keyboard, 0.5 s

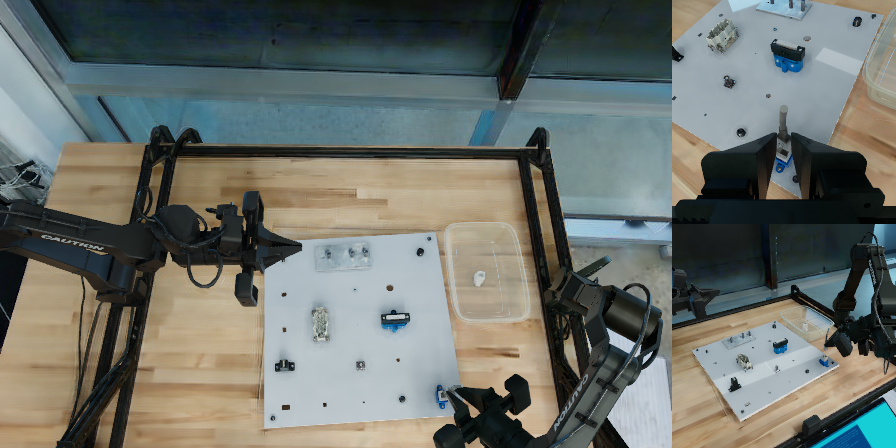R 209 913 101, -46 64 61, 84 10 53, 13. Camera 1028, 0 90 43, 100 0 0

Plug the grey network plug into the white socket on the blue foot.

> f10 s1 i3 q4 l1 x13
